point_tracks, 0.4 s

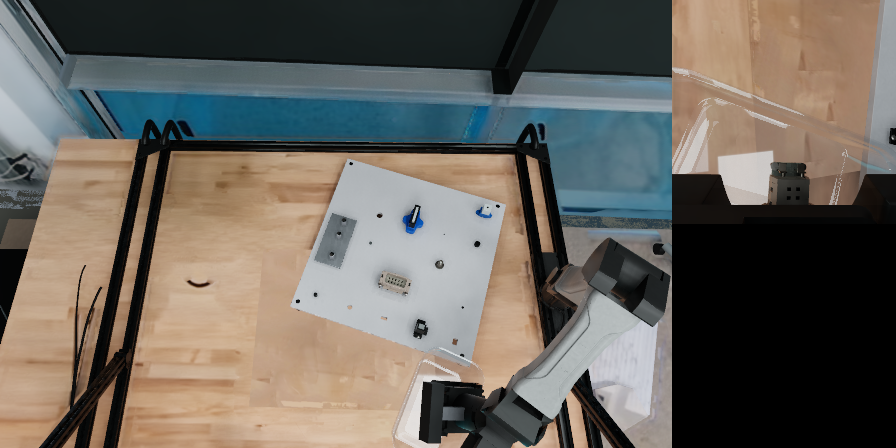R 219 338 945, -45 12 88, 11 -98 19, 32. Camera 1037, 0 -42 -91
0: (496.7, 414.8, 0.839)
1: (449.4, 415.0, 0.941)
2: (451.2, 386.7, 0.950)

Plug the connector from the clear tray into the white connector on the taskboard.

0: (505.4, 423.3, 0.824)
1: (455.1, 419.4, 0.923)
2: (455.6, 408.0, 0.928)
